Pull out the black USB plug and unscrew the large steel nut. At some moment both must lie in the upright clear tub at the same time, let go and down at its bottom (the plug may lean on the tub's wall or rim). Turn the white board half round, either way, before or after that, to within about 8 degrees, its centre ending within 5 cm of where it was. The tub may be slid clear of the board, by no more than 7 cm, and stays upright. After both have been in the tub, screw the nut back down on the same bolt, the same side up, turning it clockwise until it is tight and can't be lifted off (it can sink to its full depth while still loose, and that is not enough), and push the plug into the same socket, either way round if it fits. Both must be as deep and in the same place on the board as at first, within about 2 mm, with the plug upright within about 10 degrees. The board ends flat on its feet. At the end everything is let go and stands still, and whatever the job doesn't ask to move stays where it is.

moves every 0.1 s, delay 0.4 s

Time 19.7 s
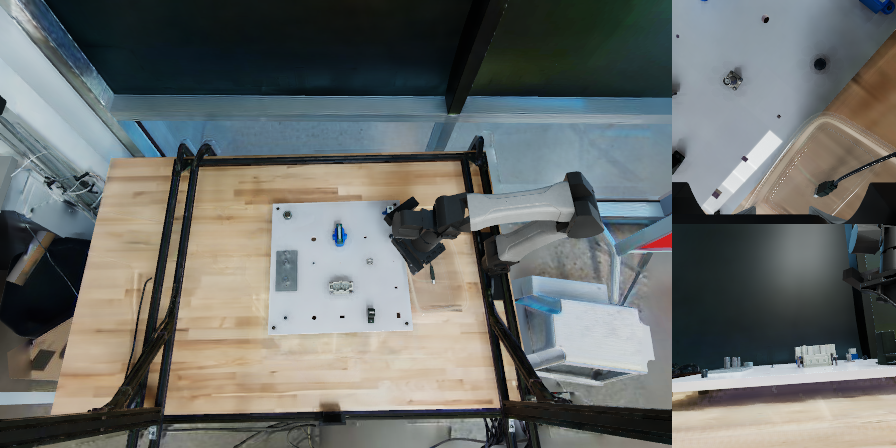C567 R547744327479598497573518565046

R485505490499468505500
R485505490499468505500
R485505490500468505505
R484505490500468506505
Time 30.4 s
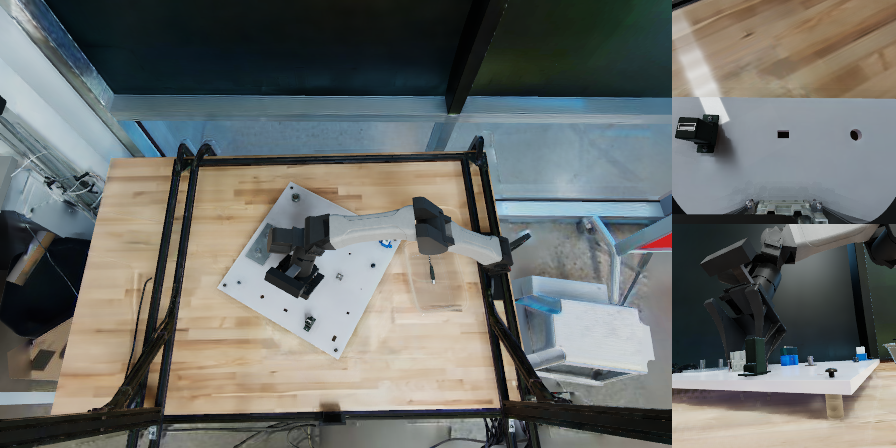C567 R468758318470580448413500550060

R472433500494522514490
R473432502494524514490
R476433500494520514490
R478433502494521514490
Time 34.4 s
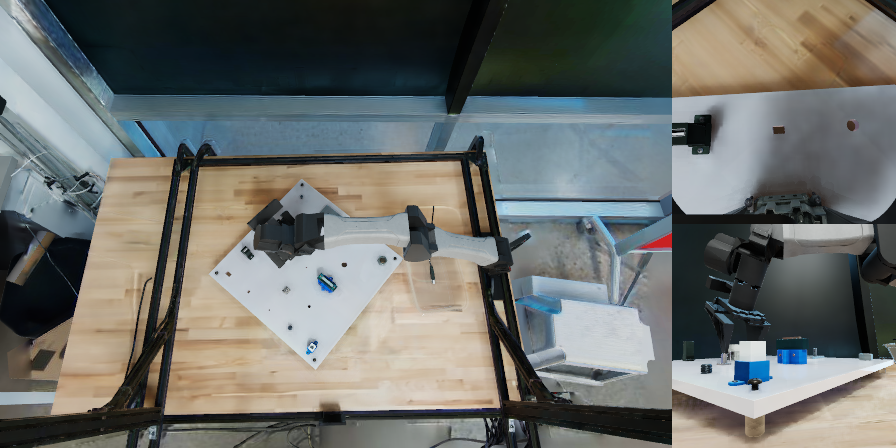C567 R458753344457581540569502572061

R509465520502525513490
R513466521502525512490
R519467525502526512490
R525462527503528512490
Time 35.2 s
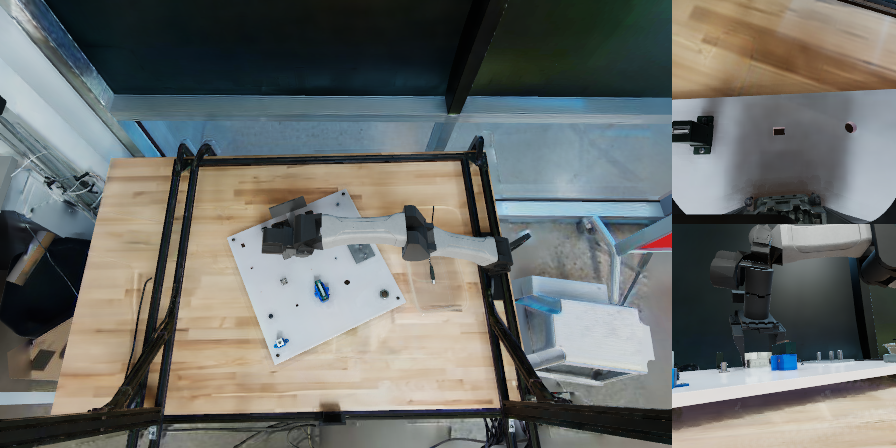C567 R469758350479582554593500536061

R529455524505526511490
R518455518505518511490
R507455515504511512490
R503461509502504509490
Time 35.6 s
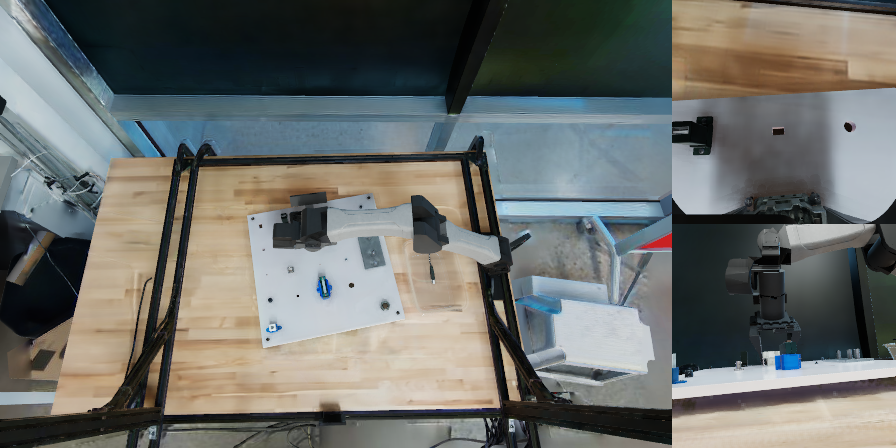C567 R479758356494581558599500511061

R501468505501500507490
R501475501500498506490
R502480499499497505490
R503483498498497503490
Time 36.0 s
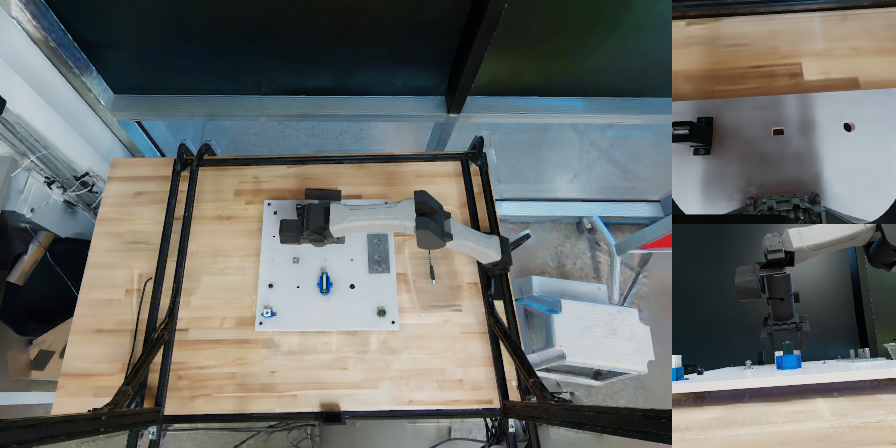C567 R486758359503581559600500495061

R503486497497497502490
R504489495497496501490
R504491494496496500490
R505494493496496499490
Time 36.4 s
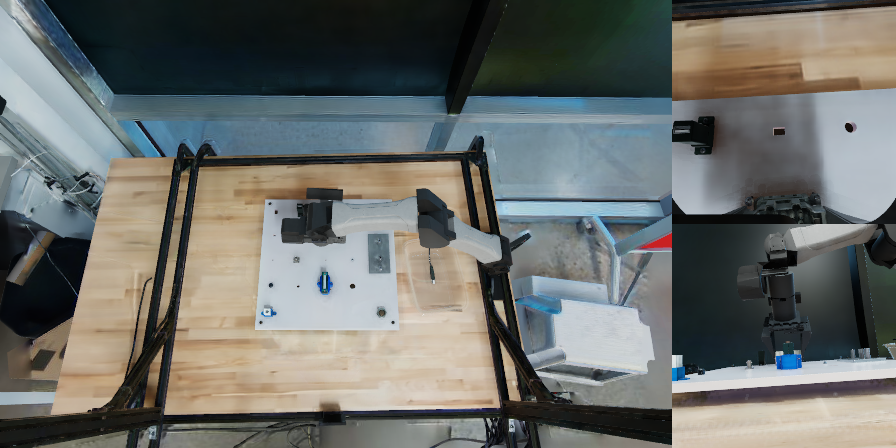C567 R486758359501581559600502495061

R505497493495495498490
R506499491495495498490
R506499491495495498490
R506499491495495497490
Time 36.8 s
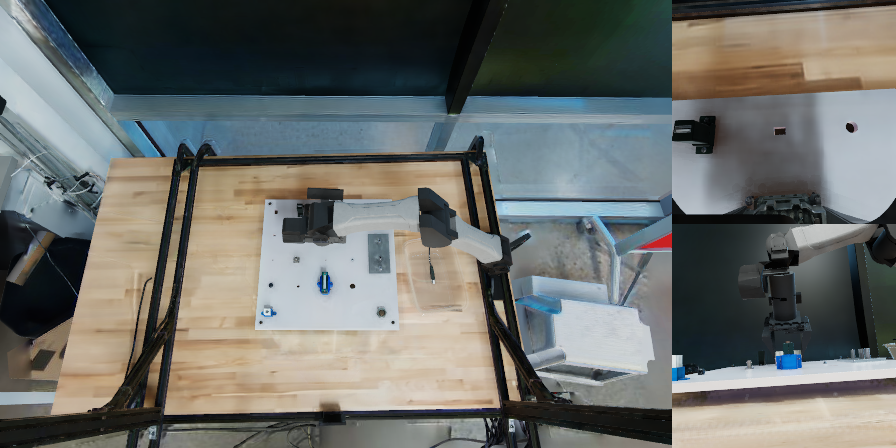C567 R486758359500581558600503496061

R506499491495495497490
R506499491495495497490
R506499491495495497490
R506499491495496497490
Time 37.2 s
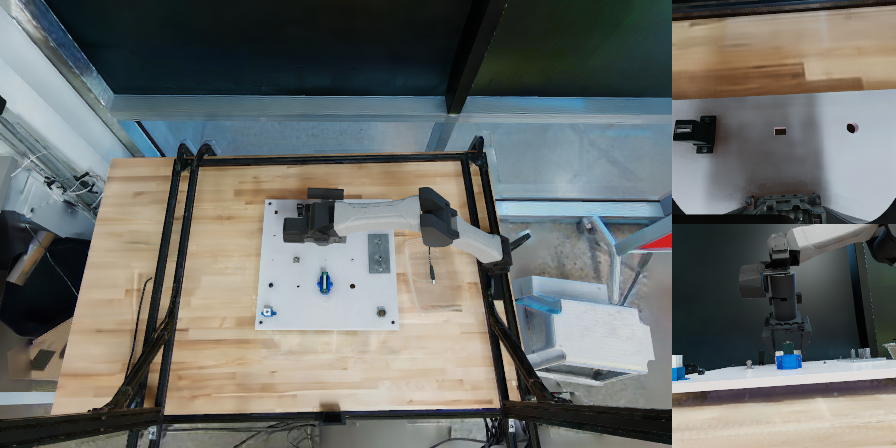C567 R486758359499581558600503496061

R506499492495496497490
R506499492496496497490
R506499493496496497490
R504499495497498498490
R504499495498498498490
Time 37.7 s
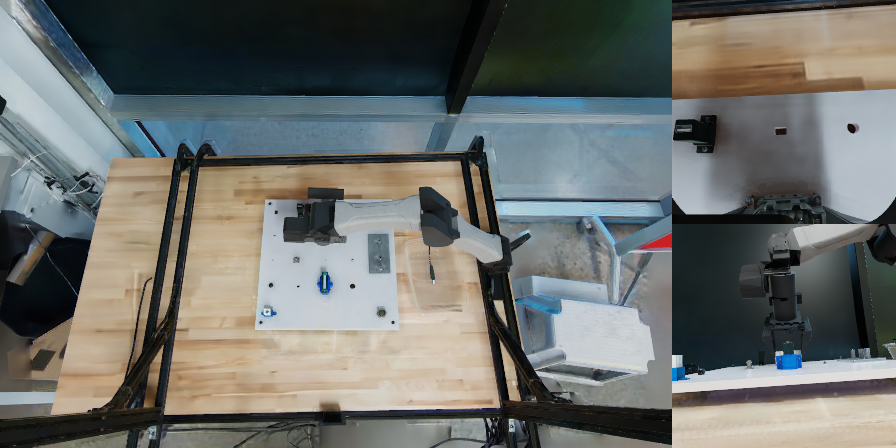C567 R486758359499581558600504497061

R504499496498498498490
R503499496
R503499496
R502499497
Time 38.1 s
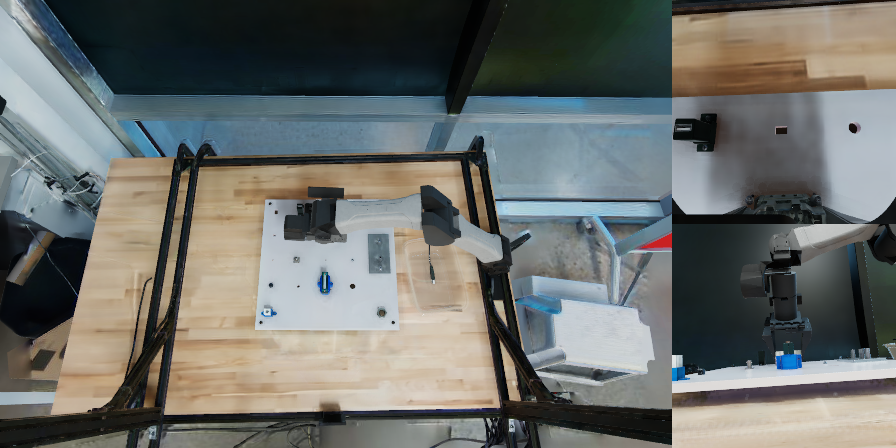C567 R486758359498583556600504498061

R502499498
R501499498
hold
hold
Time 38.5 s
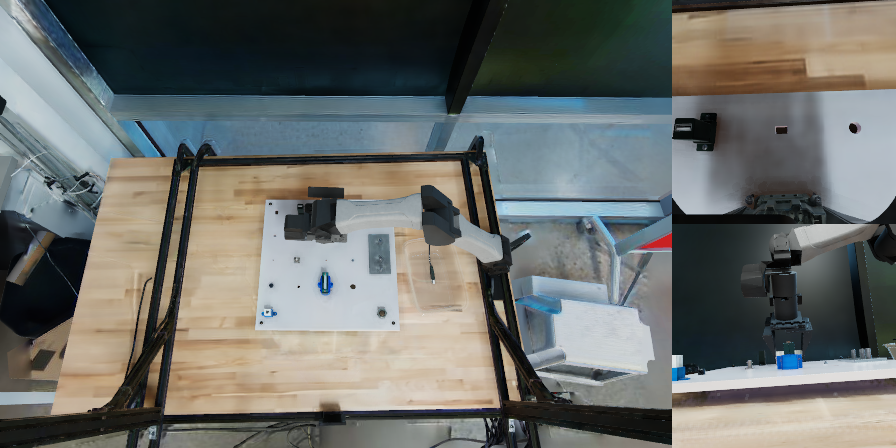C567 R486758359498583555600503498061

hold
hold
R500500500501499500514
R499501500501499500505
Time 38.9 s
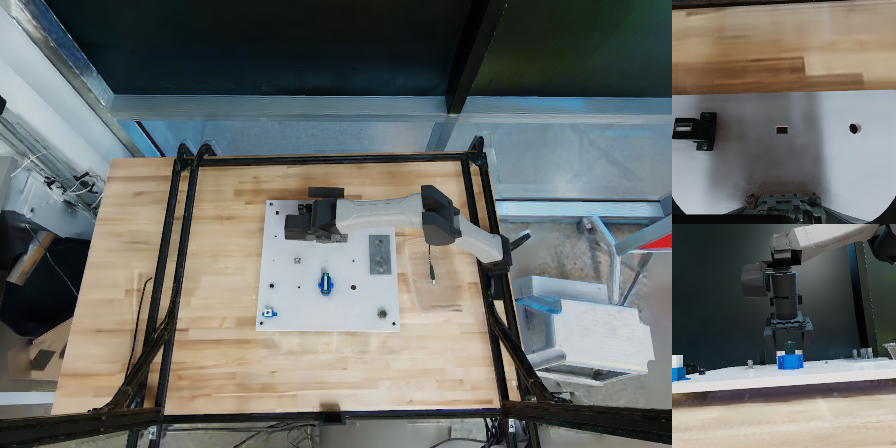C567 R487758358499584555600503498061

R499499501501499500514
R496501503501503502505
R497494506501505502505
R494485507502506504500
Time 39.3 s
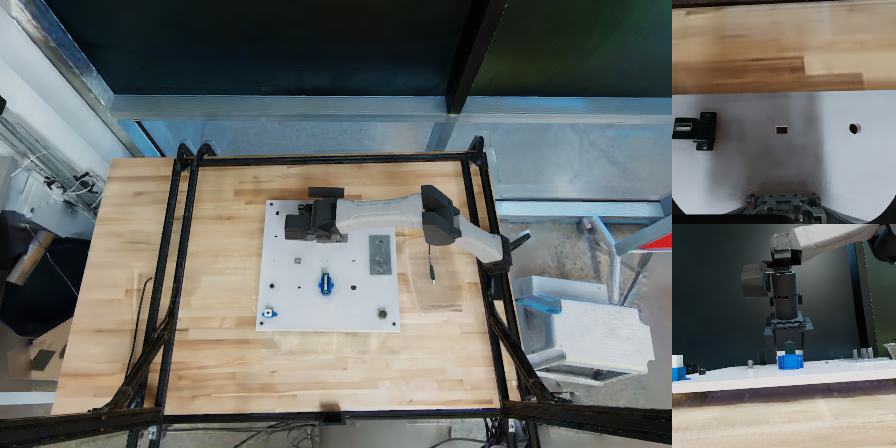C567 R487757358499584554600501500065

R501483496500504503500
R505487486497502504500
R500496485497502505500
R507506480495501502500
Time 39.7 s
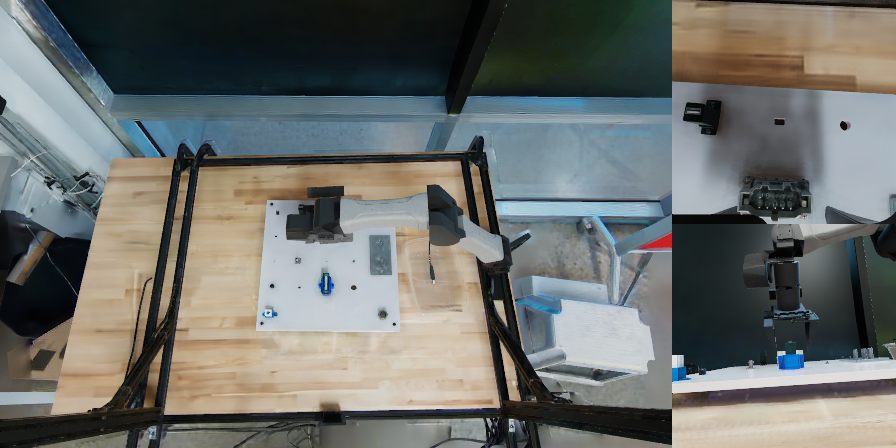C567 R489752355499585552600498506075

R512515478494500499500
R514519476494500498500
R511517473492499499490
R511515471491499500490
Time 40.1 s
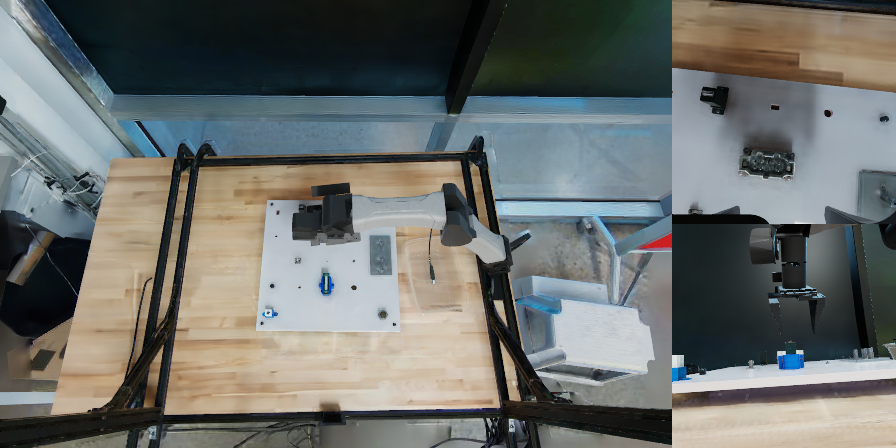C567 R493742349494587548599500512074

R510515474492500500500
R510517472491499499492
R510518471490498499490
R510520472491498499500
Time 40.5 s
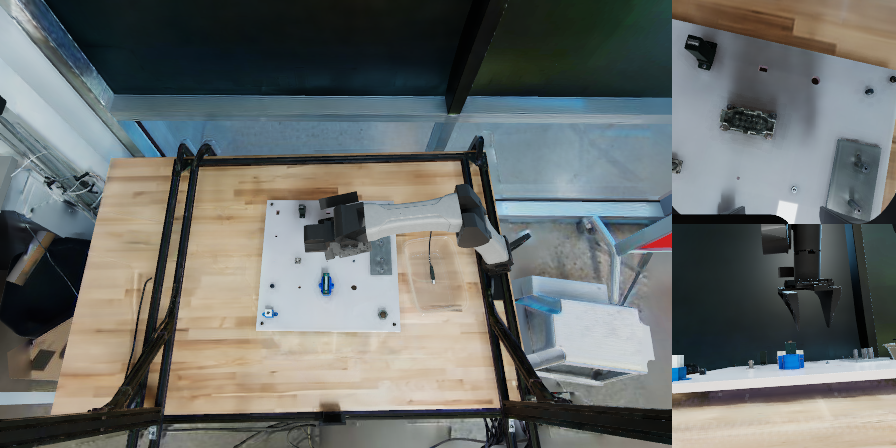C567 R502741338495592540597496522064

R511519471491498498491
R511519469490498498490
R509519471491499498500
R510521470490499497493
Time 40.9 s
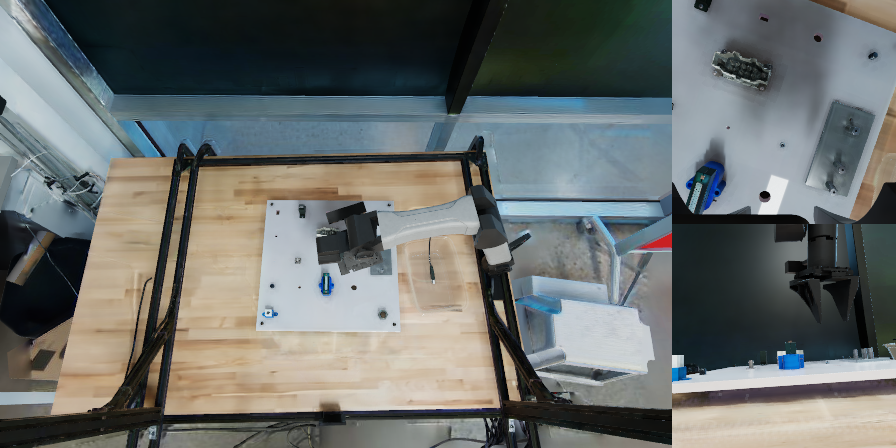C567 R509741327493596529594497533056

R510523471491499497492
R509524472492499497500
R502522482495503498500
R499523487496504498500
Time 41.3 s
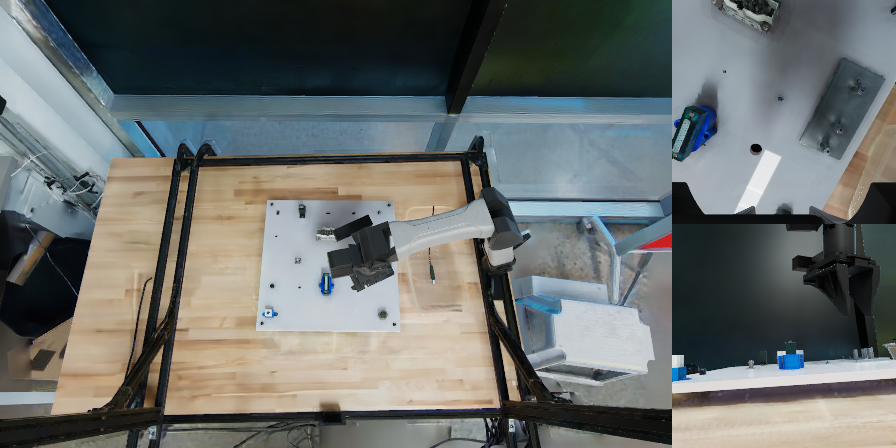C567 R517741316494598517590498544042

R498524490497505498500
R499525490498505498500
R498524491498506498500
R495523493499507499500
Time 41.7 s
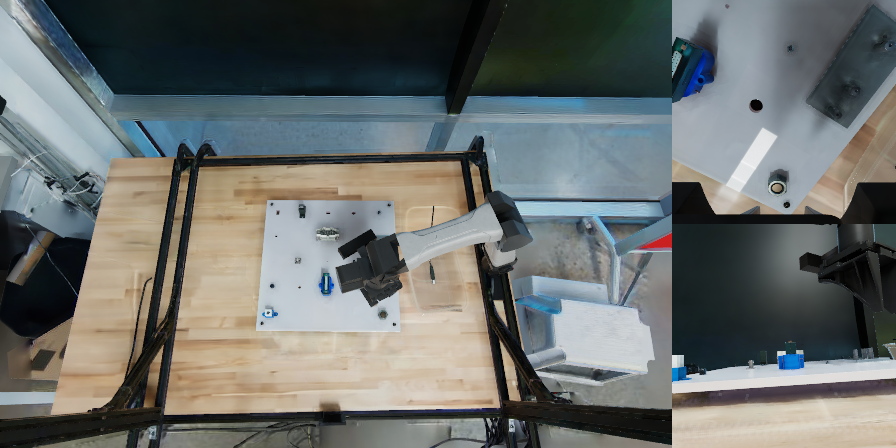C567 R523743306496600506585500553039

R494522495499507499500
R494522496500507499500
R494522497500507499500
R494522497501507499500
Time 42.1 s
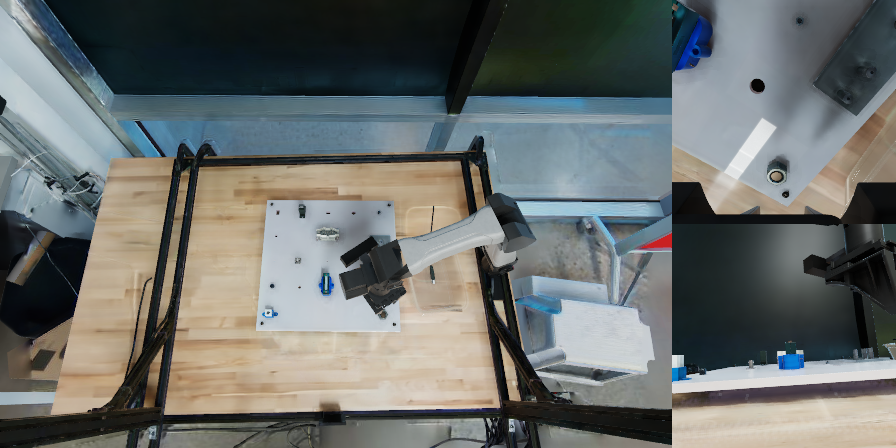C567 R525745302497600502582502557039

R493521498501508499500
R492520500502509499500
R491519503502509499500
R489518504502510499500
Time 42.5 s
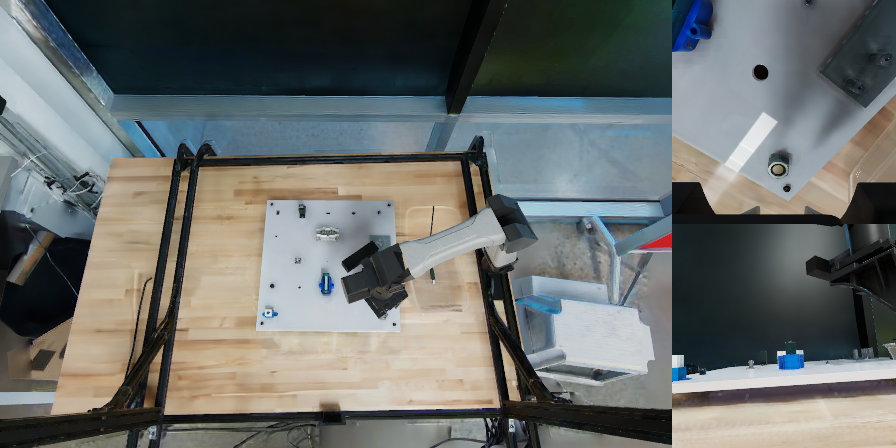C567 R527746299498600498581503559039

R489518504503510500500
R489518505503510500500
R492517506503509498500
R494515505503508498500
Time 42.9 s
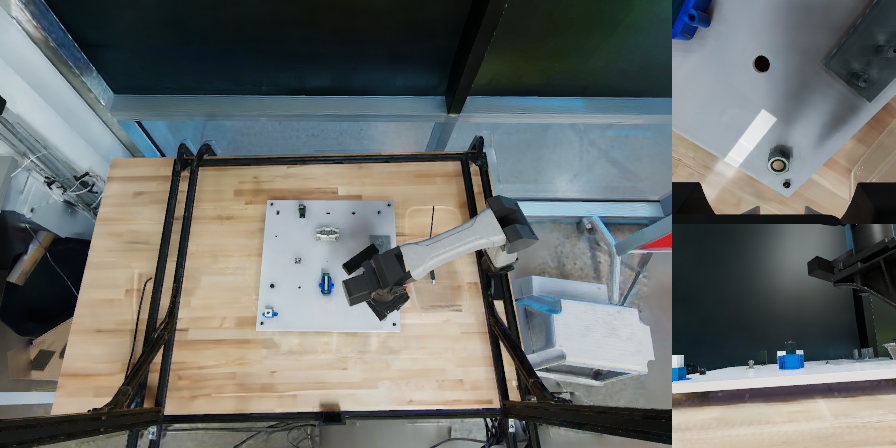C567 R528746298498600497580503560039

R496514504503506498500
R498511504503504497500
R499506503502502498500
R498502502
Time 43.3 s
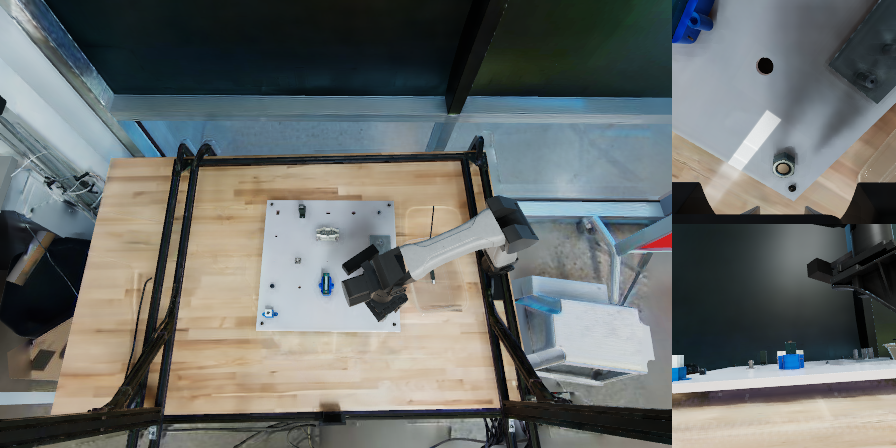C567 R527747298496600497581505558039

R498499501
R499498501
hold
hold
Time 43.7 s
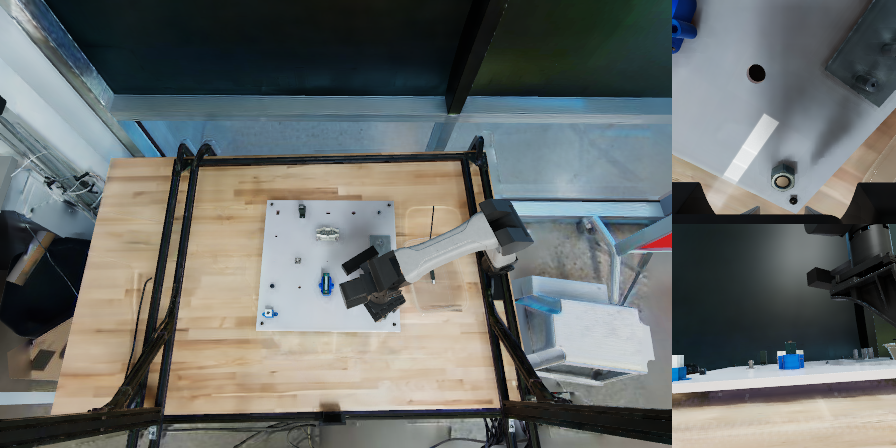C567 R526751298499600500584501554039

R499498499
R499498499
R498498499
R498498499
R498498499
R498505500
R498511501500501500500
R500515502
R504516503
R507517503501501497500
R507517503501501497500
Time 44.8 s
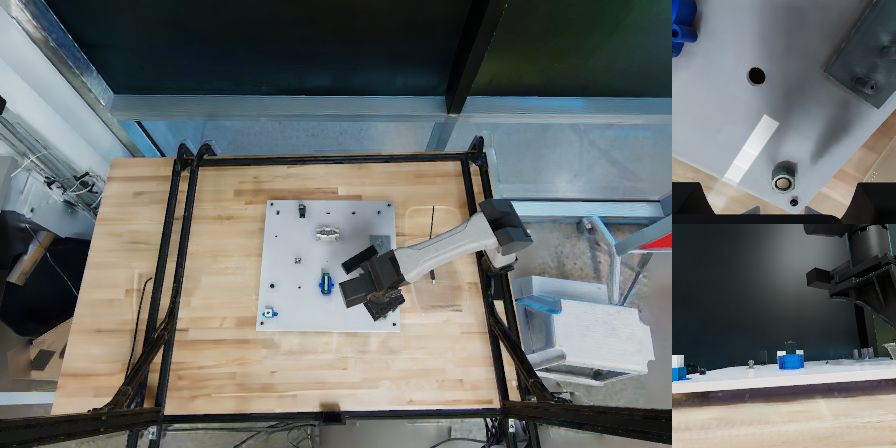C567 R525751299498600500584502554039

R506517502501501497500
R507517503501501497500
R507517503501501497500
R508515503501501497500
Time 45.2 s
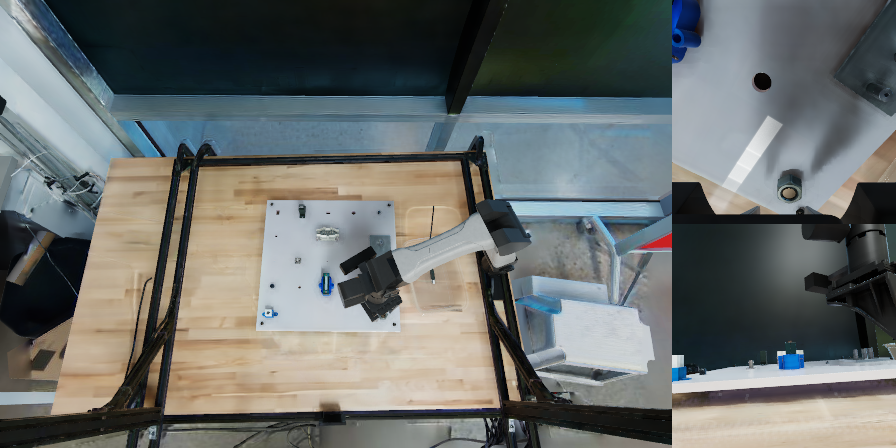C567 R524754298496600499585503553039

R507512502
R507509502
R506508502
R506508502
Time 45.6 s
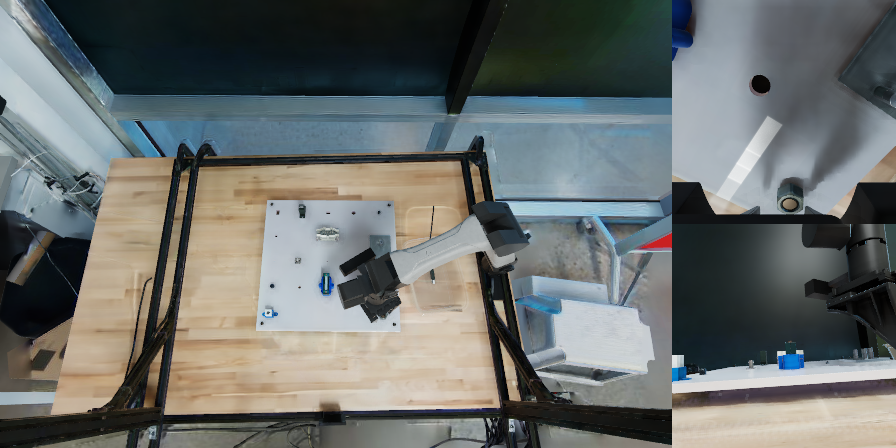C567 R524757299497600499585503553039

R506508502
R506507502
R503504501
R501502501
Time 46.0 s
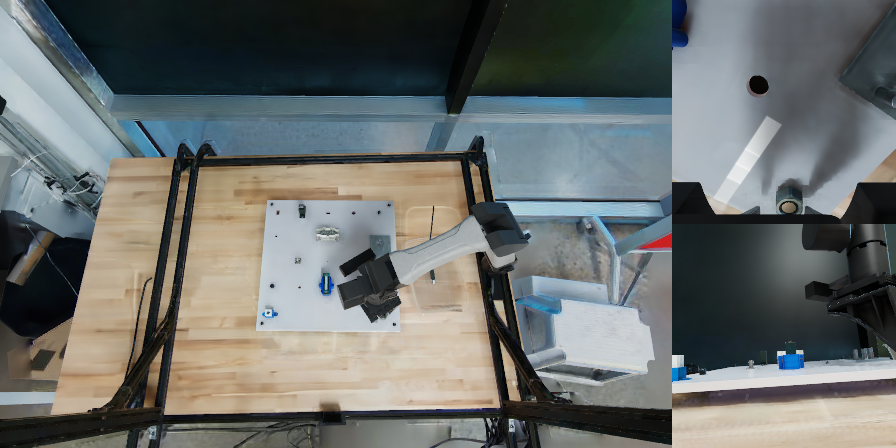C567 R524757299497600500585503553039

hold
R500500500500500500462
R500500500500500500462
R500500500500500500478
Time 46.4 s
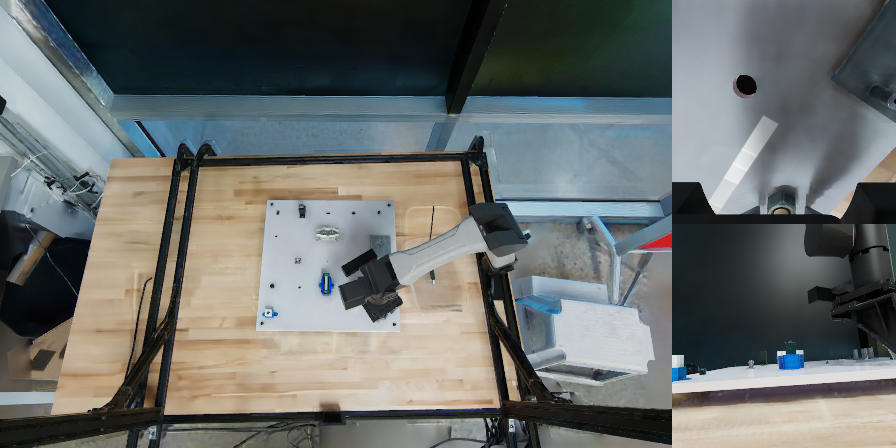C567 R525759299499600500585501552039

R501500501501500500481
R501500501501500500481
R501500501501500500481
hold
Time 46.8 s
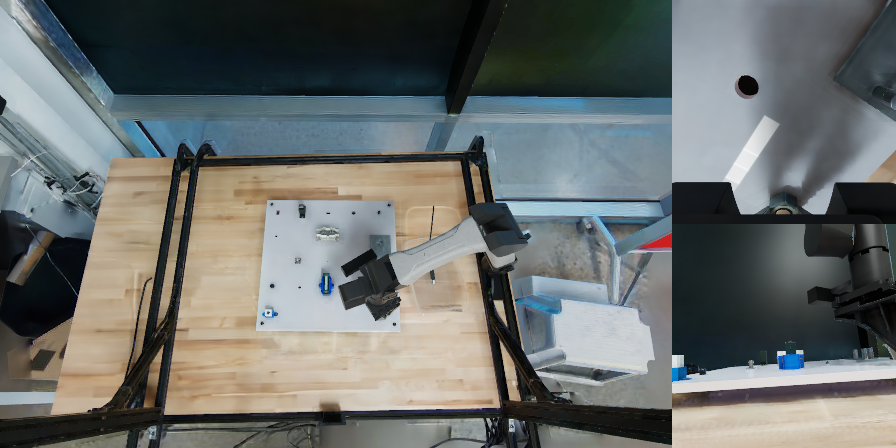C567 R525759299499600500585501552021

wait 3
R501500501501482500490
R501500501501464500490
R499500500501448501490
R498500502501439501490
R498500501501435501490
R497500501501433502490
R497500501501433502490
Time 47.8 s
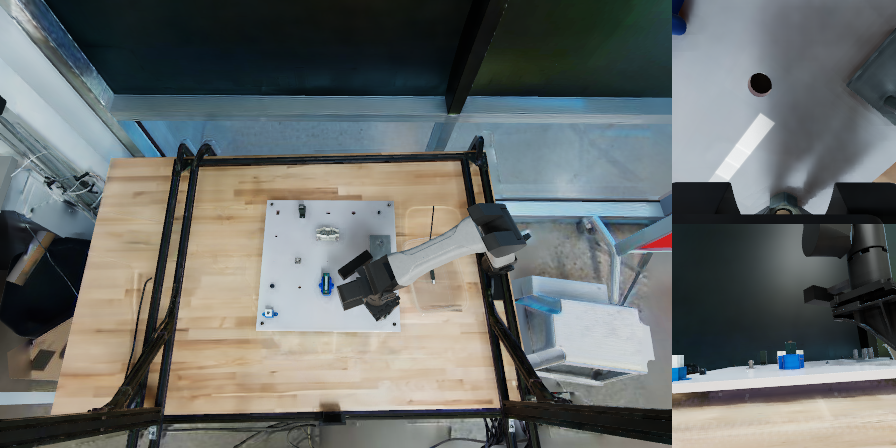C567 R525759299499600499577501564020

R497500501501433501490
R496499500501451501490
R496499499500469500490
R496497499499483500490
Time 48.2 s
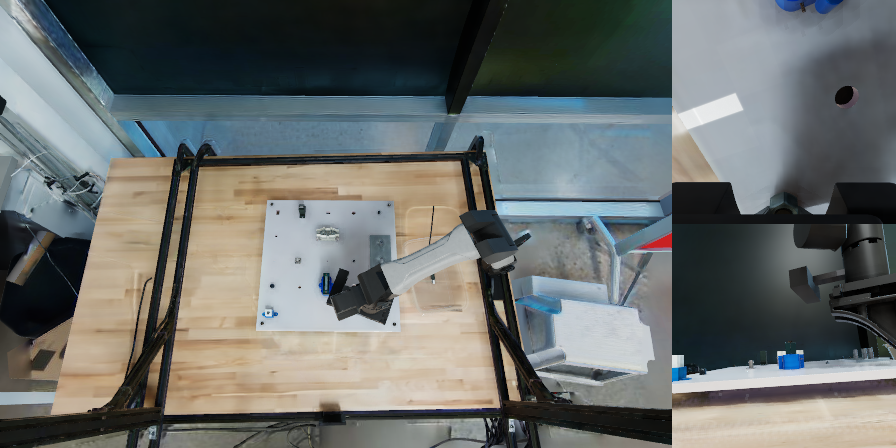C567 R526759299499600499528501596020

R495494499499490500490
R495491499499493500490
R495488498499494500490
R495485498499495501490
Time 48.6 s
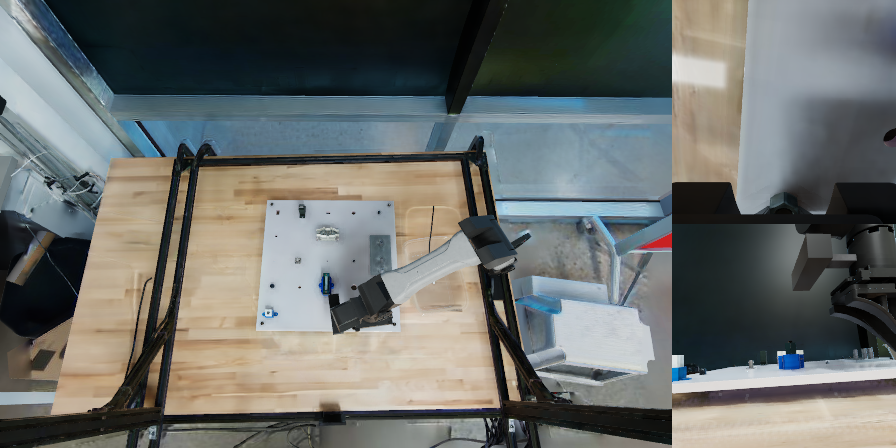C567 R527759300499600499485500599020

R495484498499495501490
R495487498499496502490
R494490497499496502490
R492491495498496503490
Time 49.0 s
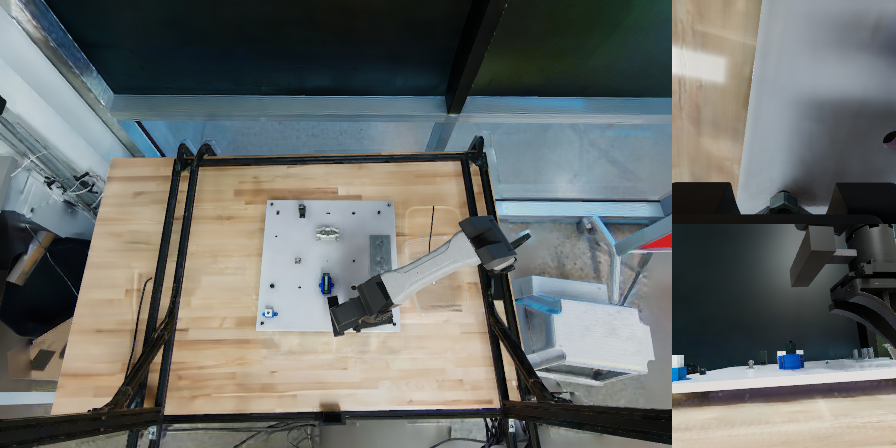C567 R527758300500600499481501598020

R492491495498497503490
R492492494497497503490
R492492494497497503490
R493493494497497503490
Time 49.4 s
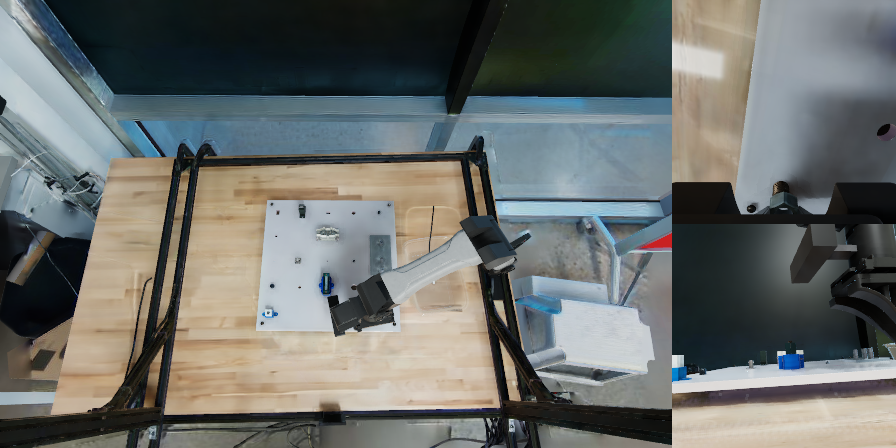C567 R528756301502600501480500598020

R496496496498498502490
R499498496
R500498497
R501498497
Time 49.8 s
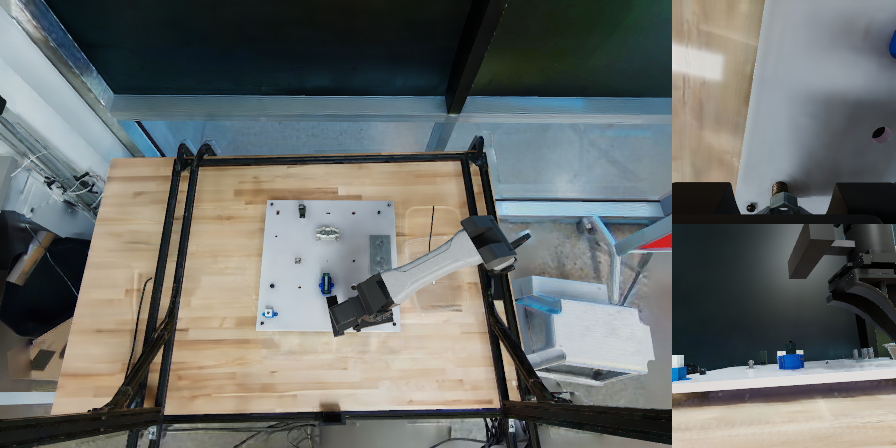C567 R526755300500600501479499598020

R500498497
R500498498
R500498498
hold
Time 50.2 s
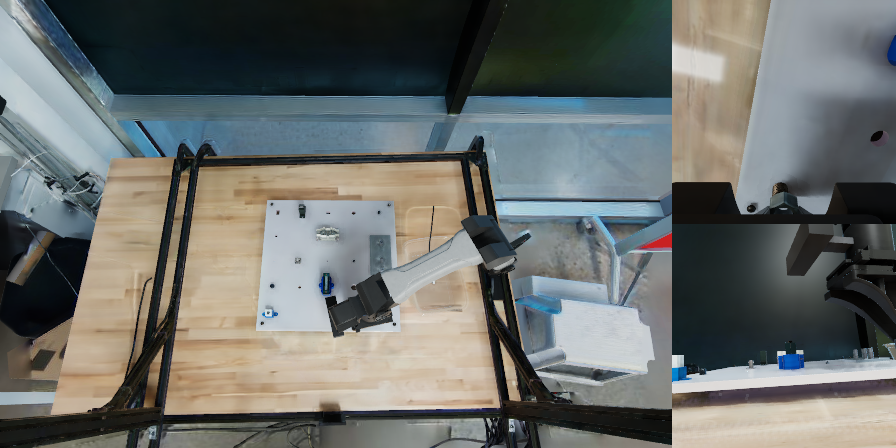C567 R526754300499600500477500597020

hold
R502486501500508500490
R504473502500517500490
R511475504499524501490
R517481507499528503490
R528489511499529502490
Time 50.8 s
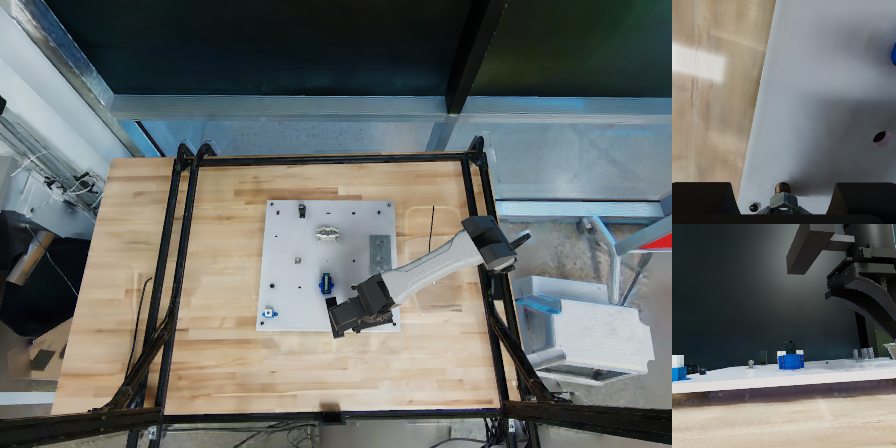C567 R526754300500600500477500597020

R534497515500531500490
R535502515500532499490
R534503515500532499490
R533503515500532499490
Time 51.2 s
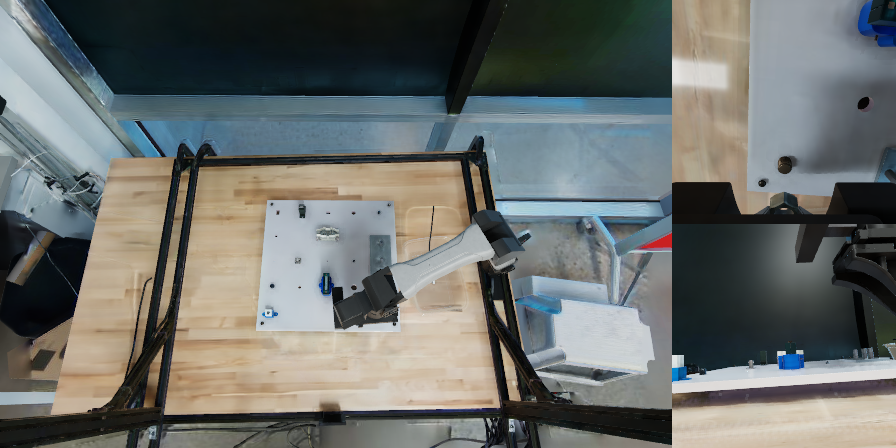C567 R529748299499600500492500600020

R533503514499532500490
R533503514499532500490
R533503514499532499490
R533504513500532499490
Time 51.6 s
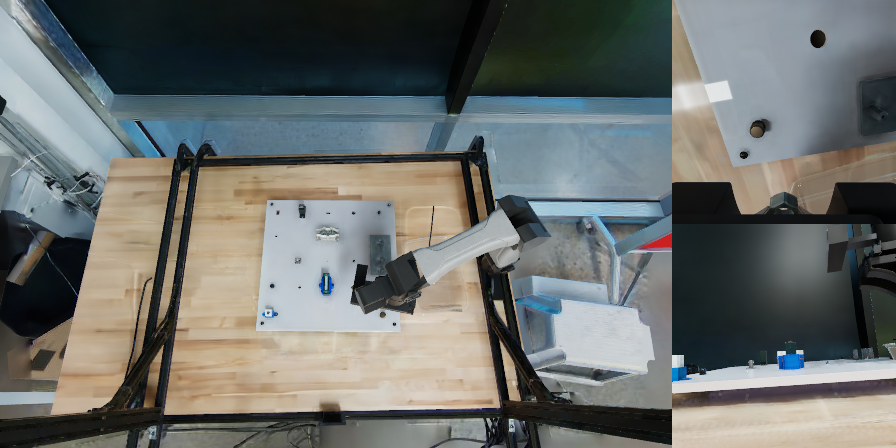C567 R541746304499600500522500597020

R533505513500532499490
R532508513500531499490
R531511513500531499490
R524524511500529498490
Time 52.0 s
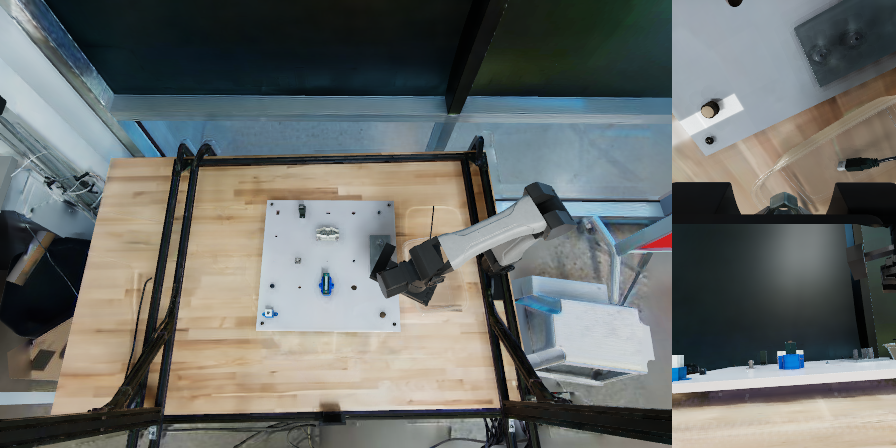C567 R551746308498600500549501587020

R517534508500527497490
R510529506500520497490
R508527505501516496490
R504525503500513498490
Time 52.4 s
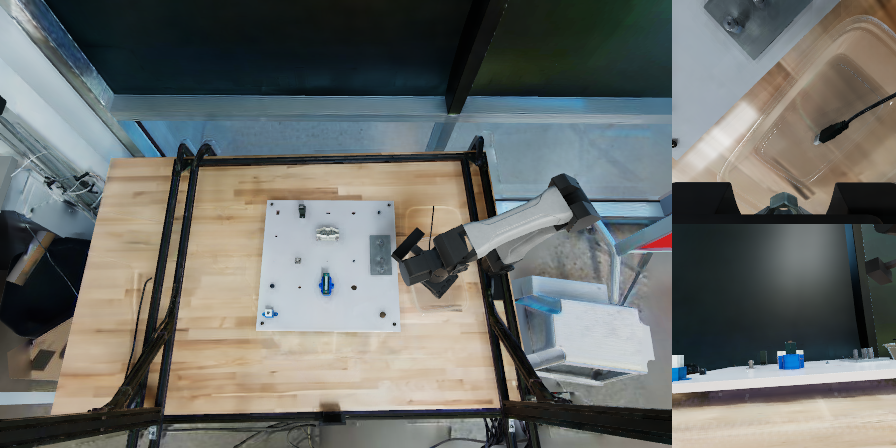C567 R561747311496600500571503571020

R505526504500512498490
R508525505501510496490
R508523505501509496490
R507518505501507496490
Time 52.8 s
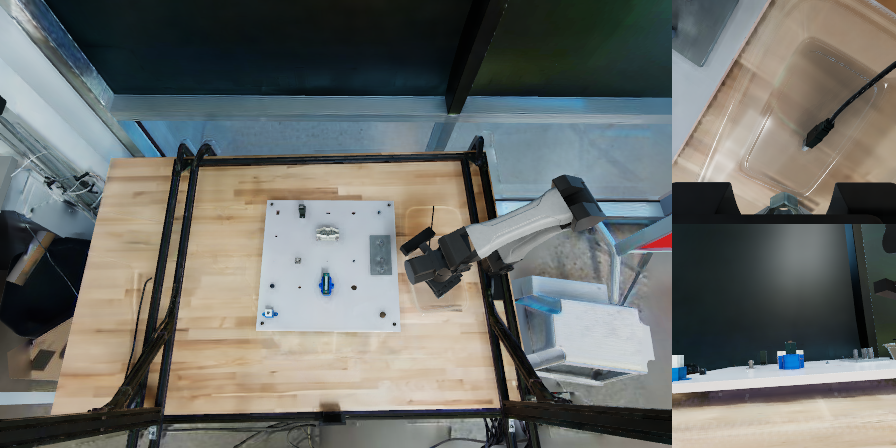C567 R562754312496600500582503558020

R508518505501506495490
R508518505501505496490
R509519505501505495490
R510519506502505495490
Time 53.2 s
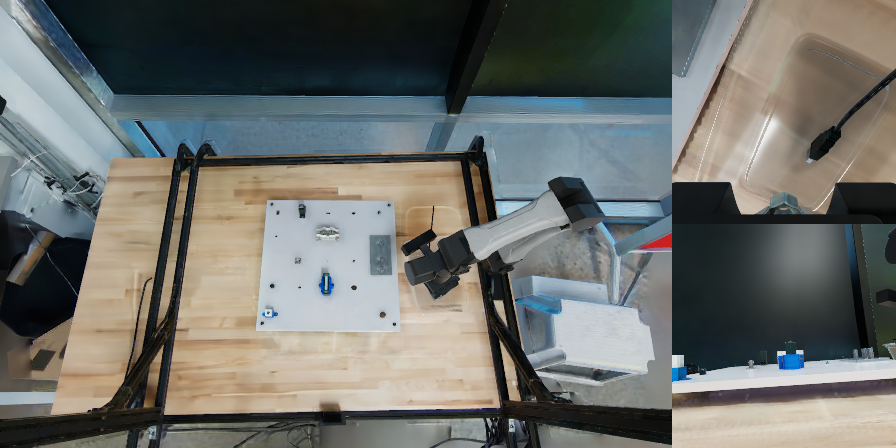C567 R562759312495600499585505552020

R509518506502505495490
R509515506501504496490
R509513506501504496490
R509511506502504496490
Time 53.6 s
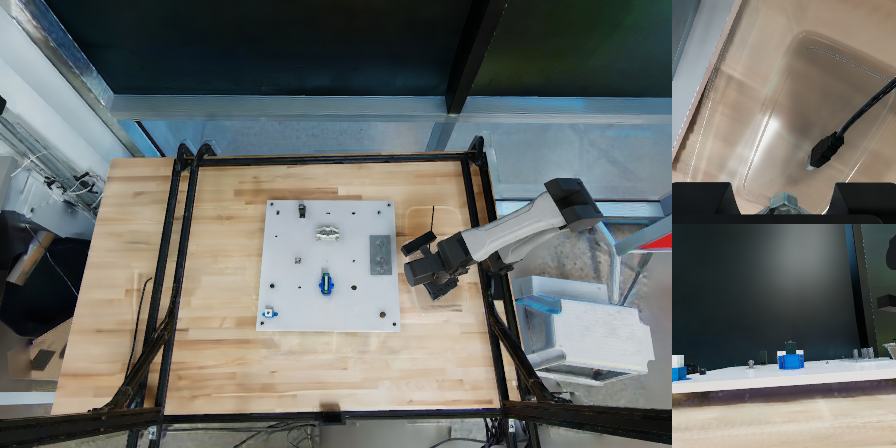C567 R561762312495600499586505551020

R508510505501503496490
R508510505501503496490
R508510505501503496490
R507508504501503496490
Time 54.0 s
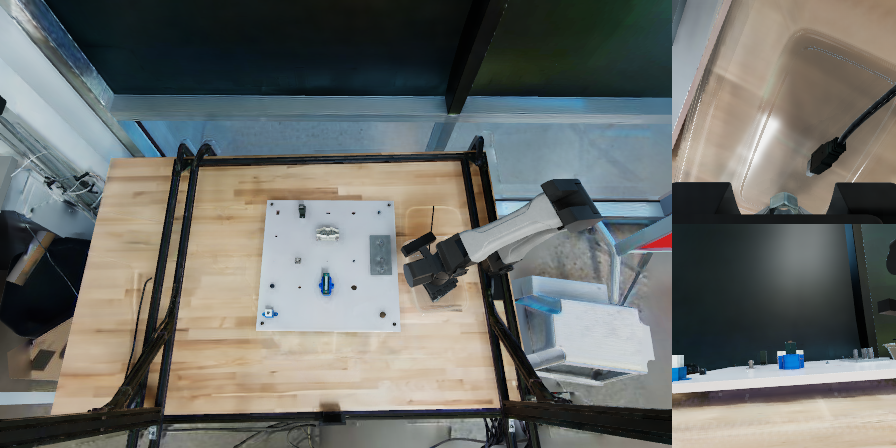C567 R562764312495600499587505550020

R504505503501502498490
R501502501
R501502501
R501502501
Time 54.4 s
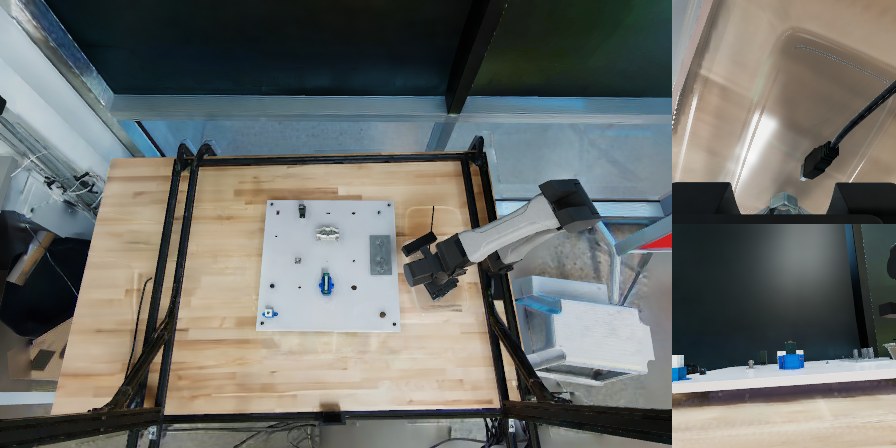C567 R563765313497600500588502548020

R502502501
R502502501
R502502501
R502502501
R502502501
R502502501
R502502501
R502502501500500499517
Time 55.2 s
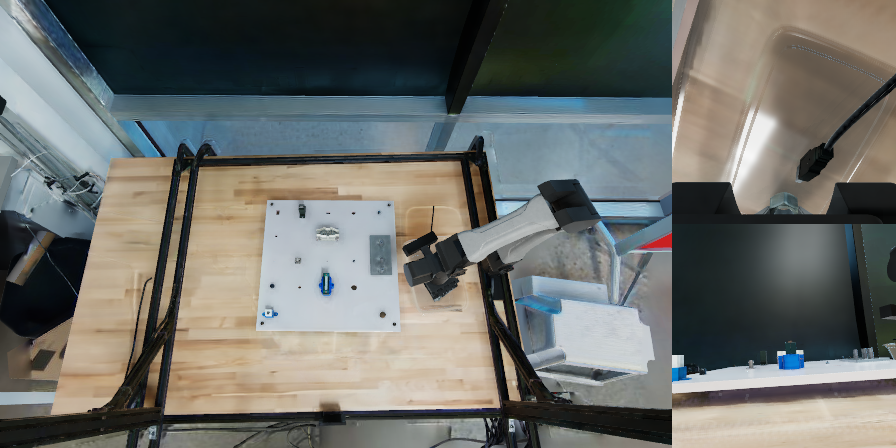C567 R563766313498600500588501547020

R502502501500500499517
R502502501501500500516
hold
R498497500
R498497500
R498497500
R498494500
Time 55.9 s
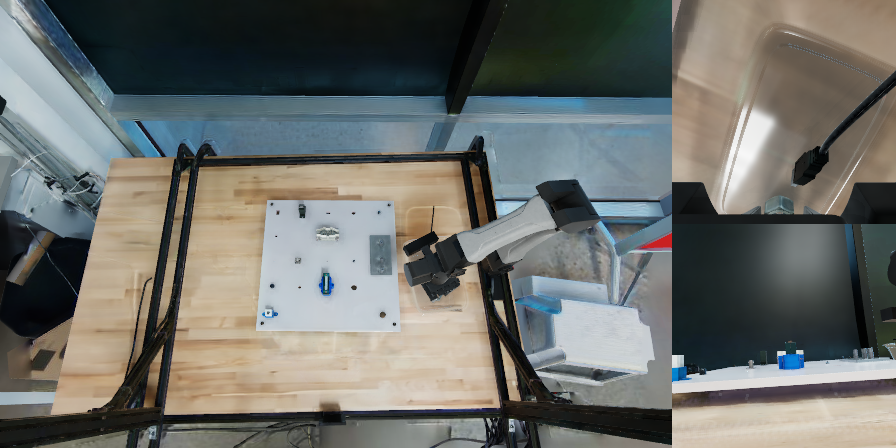C567 R564767313500600500589500546037

R498490500
R496483500
R493477498
R489479497499499504500
R488485496498499505500
R491491497499499503500
R493492497499499503500
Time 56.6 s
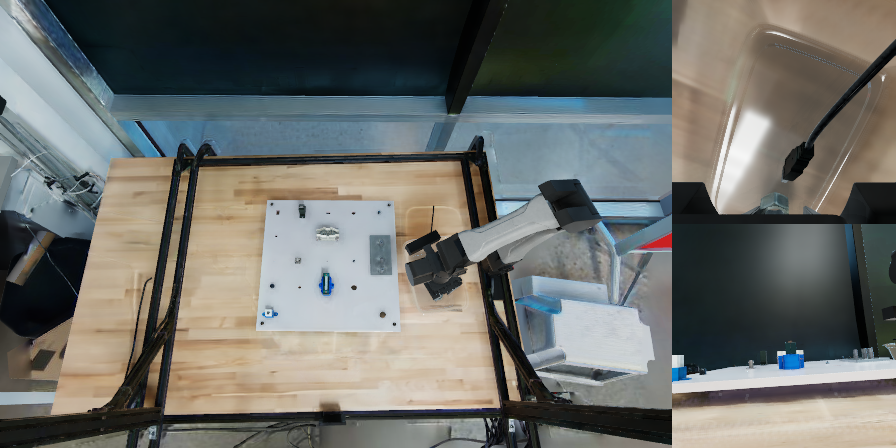C567 R566765314502600502589497546037

R493492497499499503500
R493492498499499503500
R494494498499500503500
R496496498
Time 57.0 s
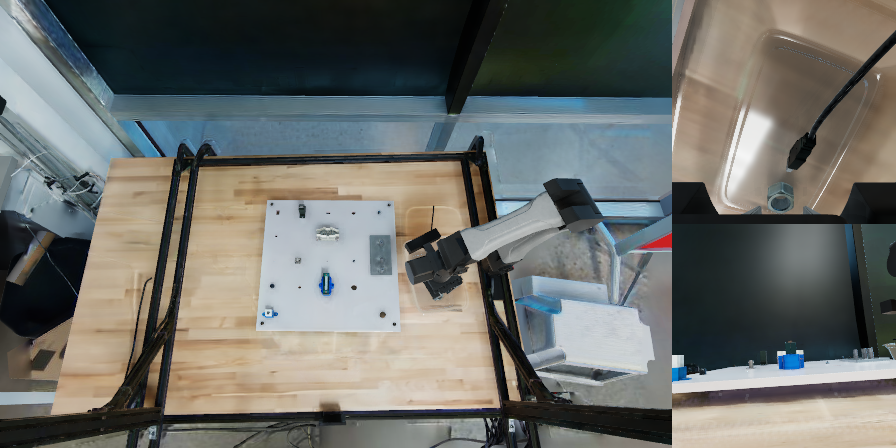C567 R565763314501600501589499546037

R498498499
hold
hold
hold
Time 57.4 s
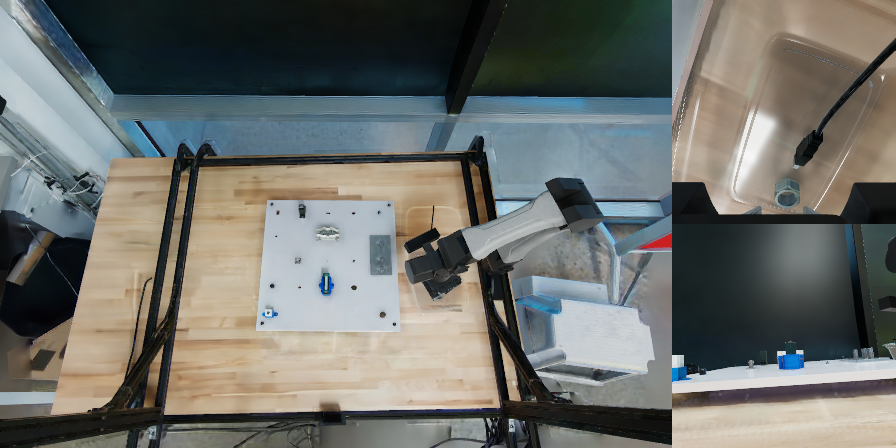C567 R563761314499600501589501546037

hold
R501505500
R502508500
R504511500
R505511501
R509514501500499497500
R511516502501499496500
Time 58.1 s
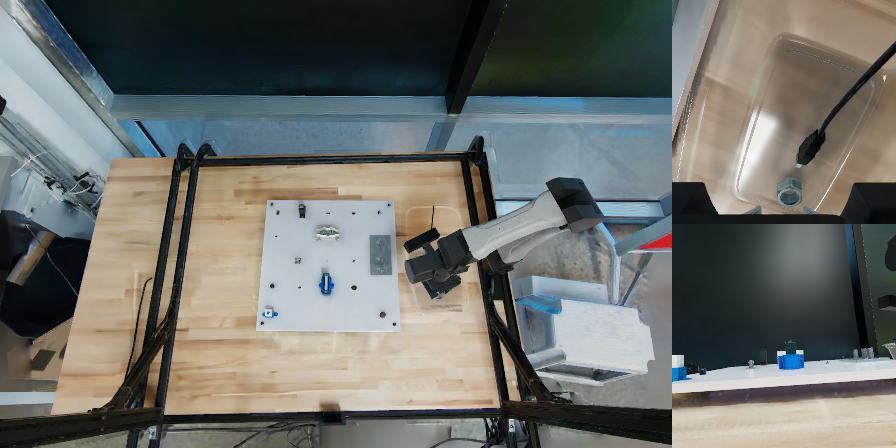C567 R563761313498600501589502546037

R512518502501500496500
R512518502501500496500
R512516502501500495500
R511513502501500495500
